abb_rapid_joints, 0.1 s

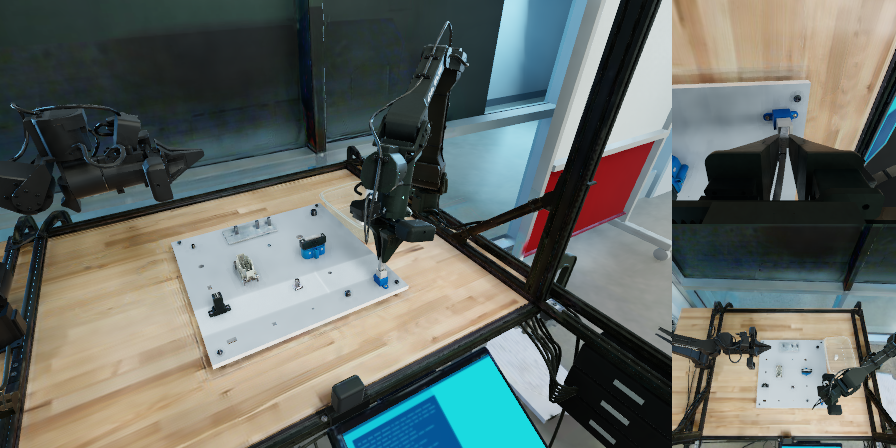R joints 34 89 59 -43 -1 34, 269 190 88, 24 19 -95, -4 98 18, 8. Camera 635 667 536, -41 -74 -53, -88 48 0
MoveAbsJ [34.5,88.7,59.1,-42.6,-1.1,33.7], vmax, fine, tool0;
g_MoveTo 8.2;

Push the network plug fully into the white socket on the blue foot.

MoveAbsJ [35.6,95.0,67.1,-51.9,0.7,35.4], vmax, fine, tool0;
g_MoveTo 0.0;
